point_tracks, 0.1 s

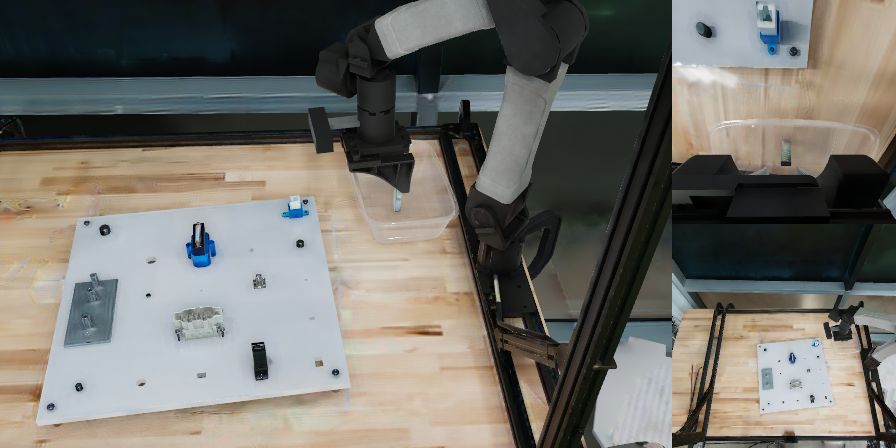R 107 -73 1140, 3 78 63, -16 -62 77, 41. Camera 762, 0 -76 -66
0: (404.9, 113.8, 1.064)
1: (406.9, 189.7, 1.116)
2: (398.2, 168.1, 1.163)

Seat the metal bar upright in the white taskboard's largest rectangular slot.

0: (403.0, 118.4, 1.072)
1: (404.0, 193.4, 1.126)
2: (395.0, 171.2, 1.173)
